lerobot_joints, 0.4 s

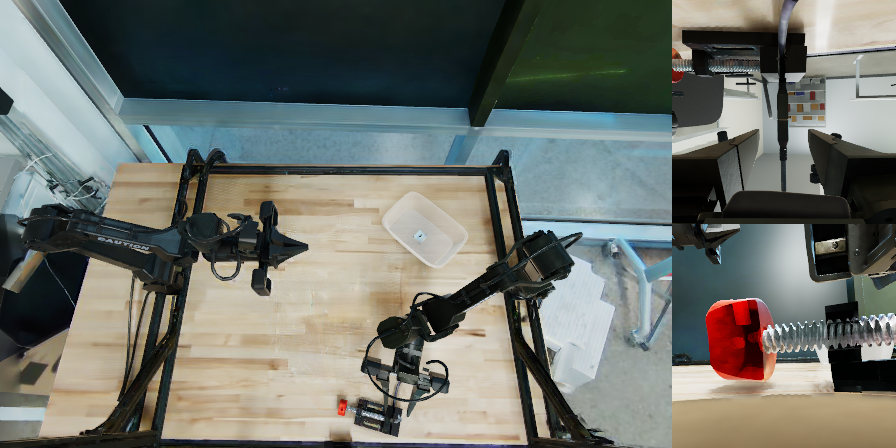R joints 23 112 48 29 -49 -26, 345 286 91, 20 91 -36, -97 23 2, 43. Camera 470 299 1047, 1 -43 -90, -100 -1 -1
{"j1.pos": 22.6, "j2.pos": 111.7, "j3.pos": 48.0, "j4.pos": 29.2, "j5.pos": -49.4, "j6.pos": -26.2, "grip.pos": 54}

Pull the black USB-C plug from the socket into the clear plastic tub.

{"j1.pos": 24.3, "j2.pos": 113.5, "j3.pos": 50.0, "j4.pos": 30.1, "j5.pos": -48.0, "j6.pos": -24.9, "grip.pos": 40}
